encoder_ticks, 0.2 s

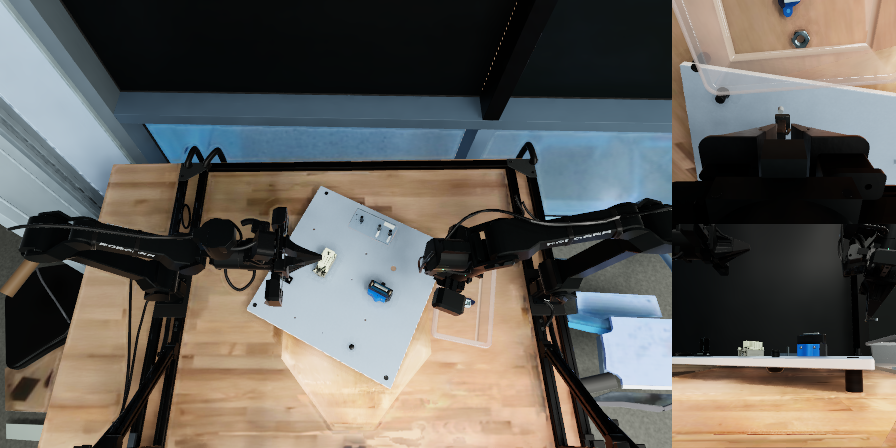R joints 4 76 57 -56 7 19, 269 -2 125, 26 -10 -96, 29 96 -2, 11. Camera 480 311 1054, 2 -43 -90, -100 -1 -2
2090,2918,2693,1416,2122,2269,11

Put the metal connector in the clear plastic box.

2065,2837,2596,1437,2109,2224,0
